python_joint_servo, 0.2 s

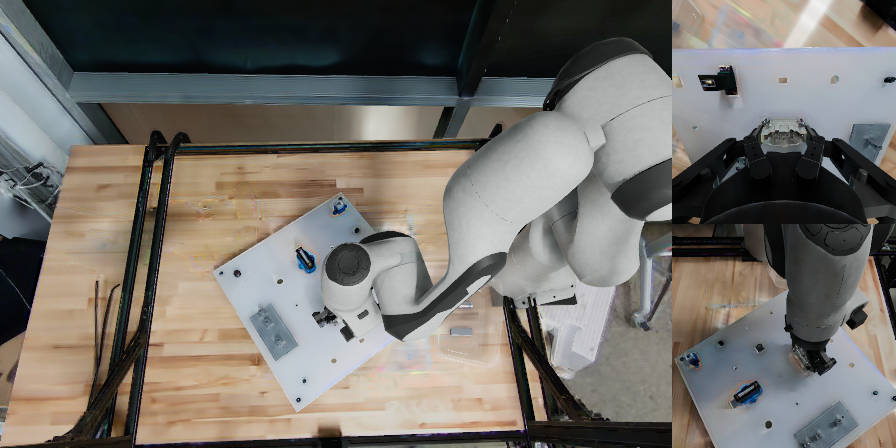R joints 10 7 4 -148 -1 155 -153, 431 102 81, 0 0 -100, 84 54 0, 61. Camera 468 318 1062, -3 -40 -92, -100 3 2
arm.servo_j([0.168, 0.118, 0.064, -2.591, -0.018, 2.706, -2.678])
arm.gripper.move(0.061)

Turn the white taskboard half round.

arm.servo_j([0.167, 0.130, 0.065, -2.584, -0.019, 2.716, -2.683])
arm.gripper.move(0.021)
